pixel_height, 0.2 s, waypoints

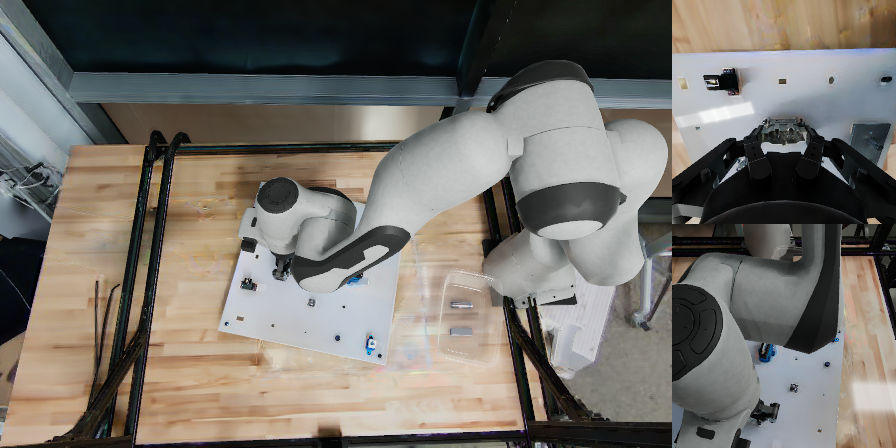R -93 985 336, -3 100 0, 21 1 98, 61. Camera 1062, 2 92 40, 100 -2 0

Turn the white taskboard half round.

R291255075500535497460
